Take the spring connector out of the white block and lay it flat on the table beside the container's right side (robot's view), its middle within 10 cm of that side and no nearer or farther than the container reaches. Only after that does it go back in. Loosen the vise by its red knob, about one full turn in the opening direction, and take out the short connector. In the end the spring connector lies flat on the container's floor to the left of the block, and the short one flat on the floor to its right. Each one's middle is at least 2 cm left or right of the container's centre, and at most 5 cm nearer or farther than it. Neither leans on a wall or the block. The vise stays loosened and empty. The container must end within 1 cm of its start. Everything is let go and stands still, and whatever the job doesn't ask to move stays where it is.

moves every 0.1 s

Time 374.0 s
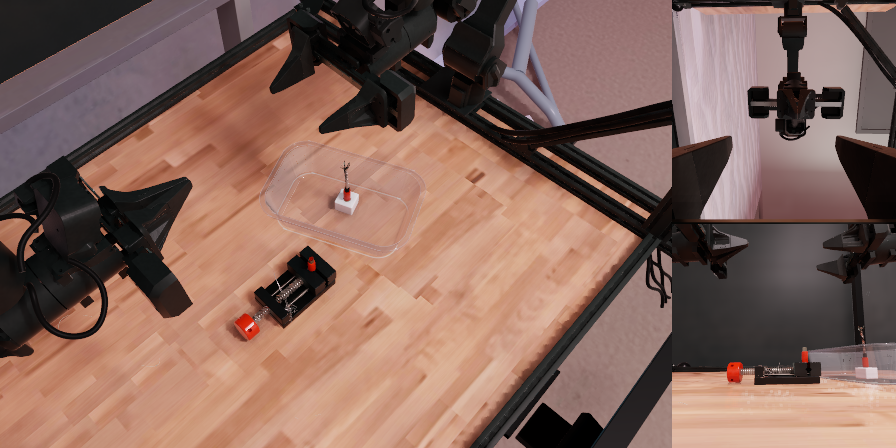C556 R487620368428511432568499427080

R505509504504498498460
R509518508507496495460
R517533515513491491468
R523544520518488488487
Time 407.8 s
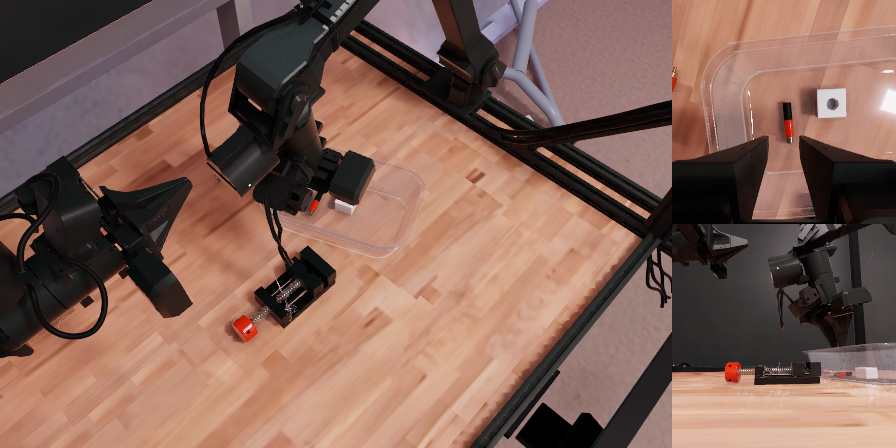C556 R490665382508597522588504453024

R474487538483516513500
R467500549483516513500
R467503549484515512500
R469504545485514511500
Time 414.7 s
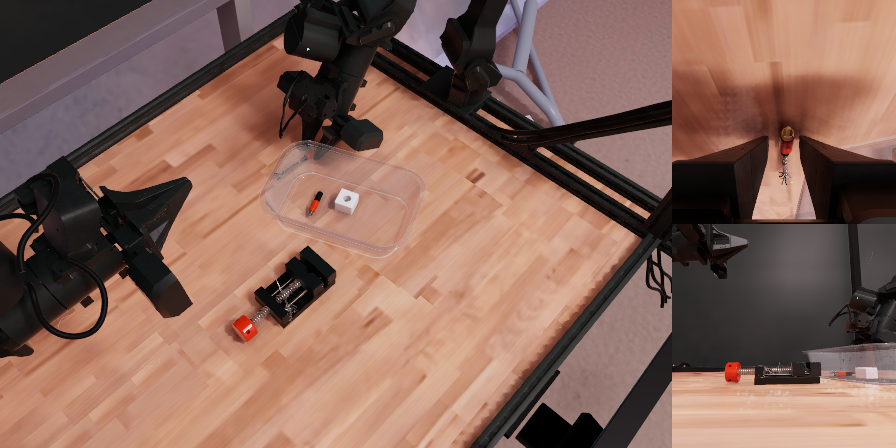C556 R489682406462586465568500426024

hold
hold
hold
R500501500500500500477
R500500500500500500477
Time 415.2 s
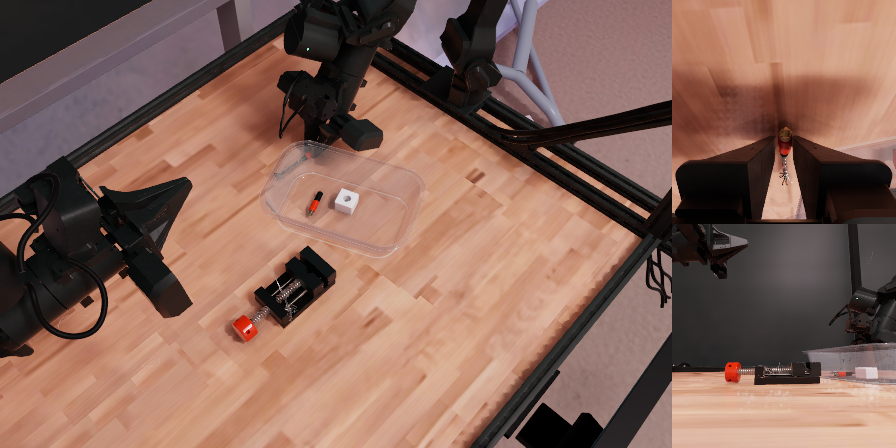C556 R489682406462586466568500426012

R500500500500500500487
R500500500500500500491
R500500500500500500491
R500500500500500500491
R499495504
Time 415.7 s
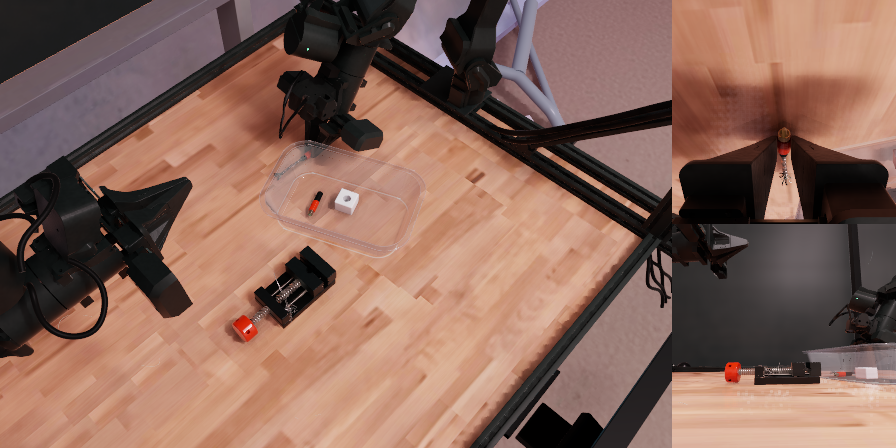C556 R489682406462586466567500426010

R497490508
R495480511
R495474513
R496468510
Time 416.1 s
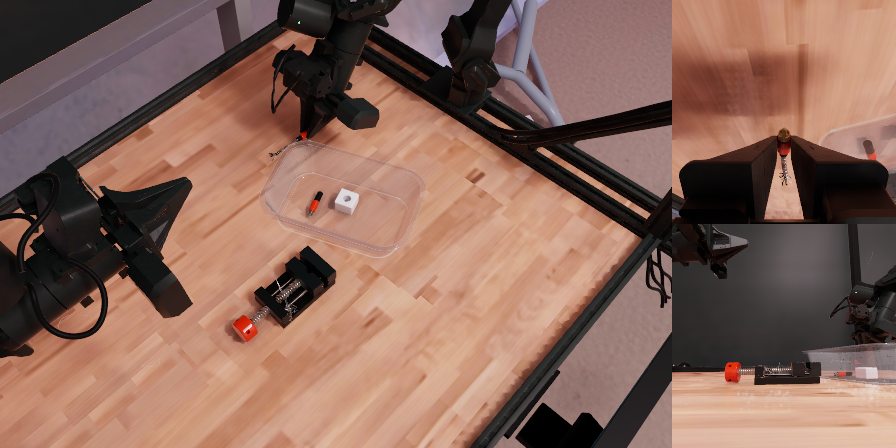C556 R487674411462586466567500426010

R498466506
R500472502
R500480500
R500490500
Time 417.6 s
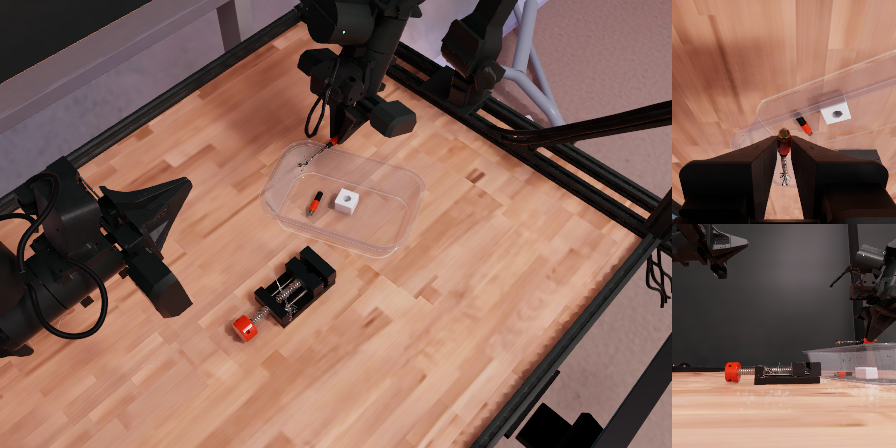C556 R502664395468591472567500426010

R540500454504501494491
R540500454504501494491
R530513465505501493491
R520525476506501493491
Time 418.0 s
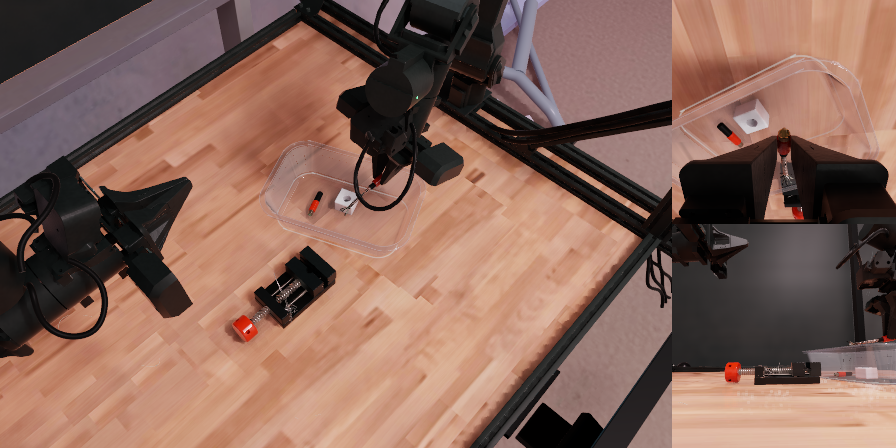C556 R516667379476595479566500425010

R508529490505501495491
R503526496502500498491
R500519500
R500512500
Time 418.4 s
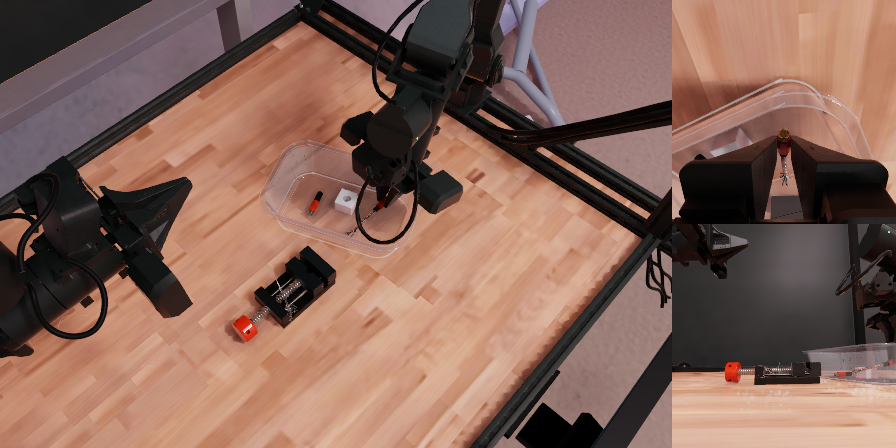C556 R517676377479596482566500425010

R500505499
hold
hold
hold
R500500500501500499514
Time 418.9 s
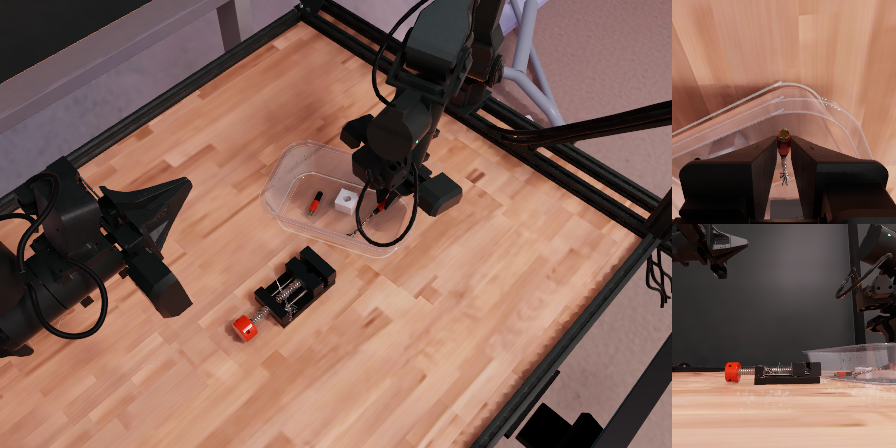C556 R517677377479596482566500425011

R500499500500500500510
R500490500499500501507
R500482500498501502500
R498467503495503506500
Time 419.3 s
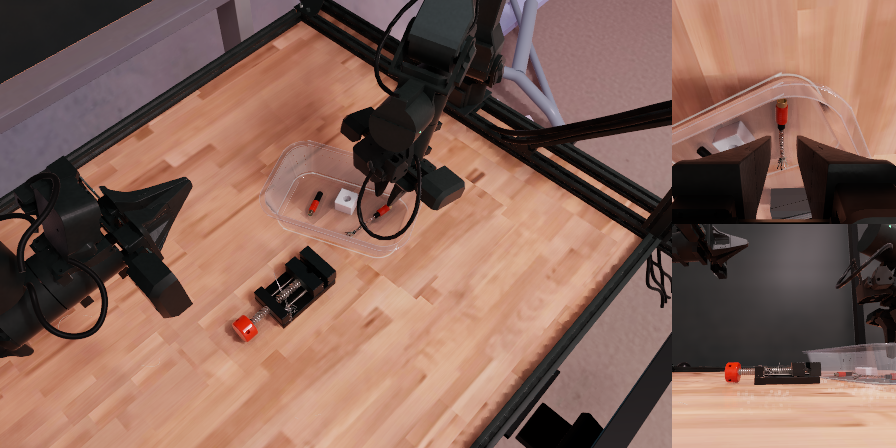C556 R517672377477595480565500424019

R496457505492504511500
R489452516491504512500
R482453527491504511500
R479457531493503510500
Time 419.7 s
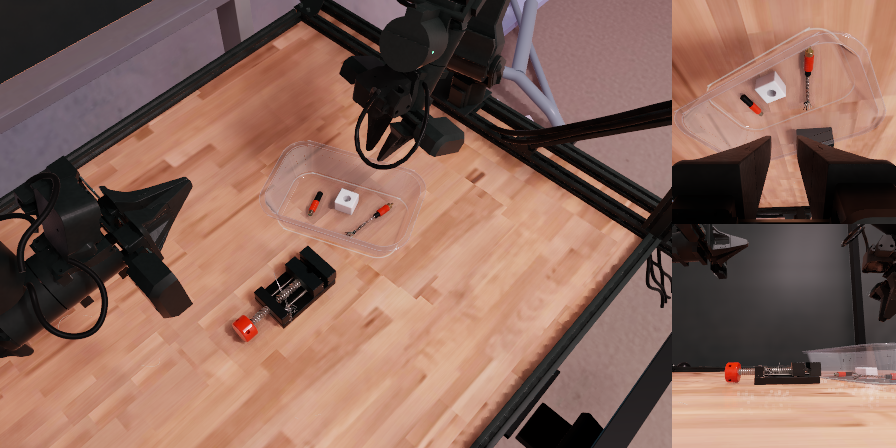C556 R512654385461588471561500420019

R482461529494502509500
R487471521495502507500
R491480514496502504500
R496491506
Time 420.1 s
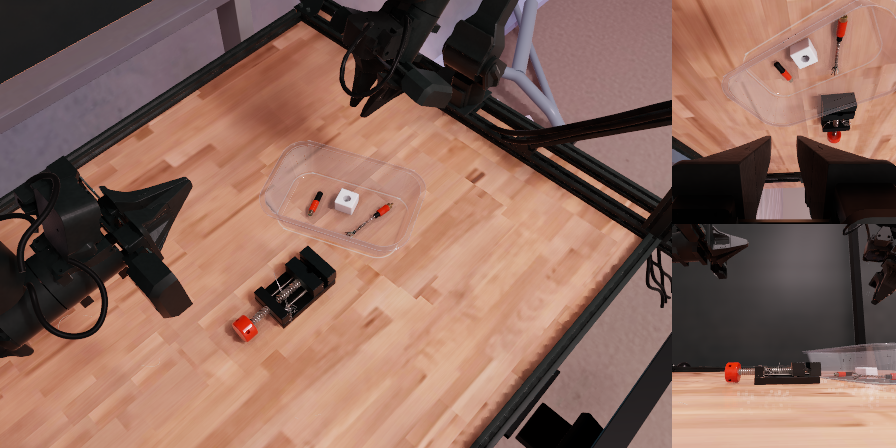C556 R507643392454582467558500419019

R498496502
hold
hold
hold
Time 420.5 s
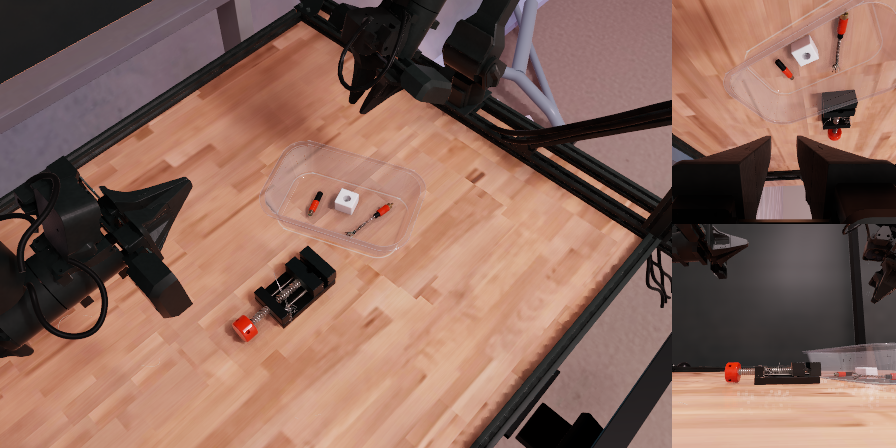C556 R507643392454582466558500419019

hold
hold
hold
hold
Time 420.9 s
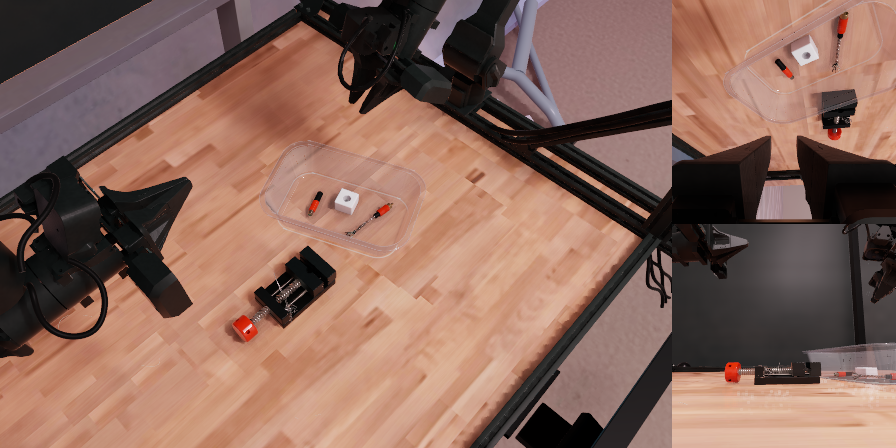C556 R507643392454582466558500419019

hold
hold
hold
hold
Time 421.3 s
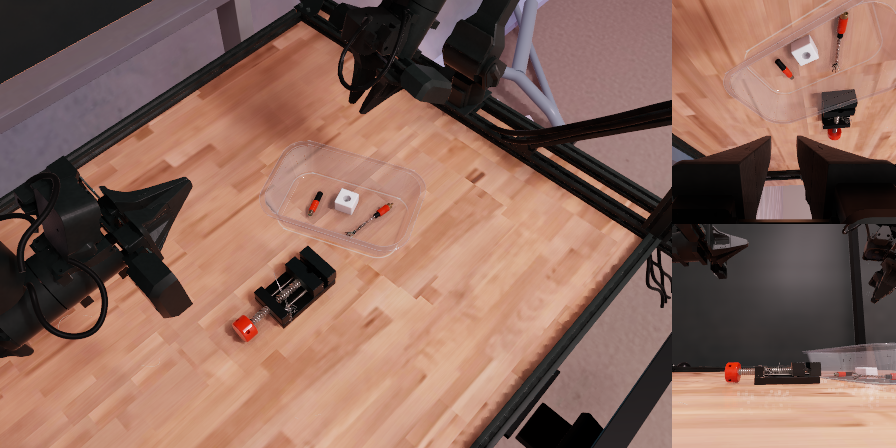C556 R507643392454582466558500419019

done
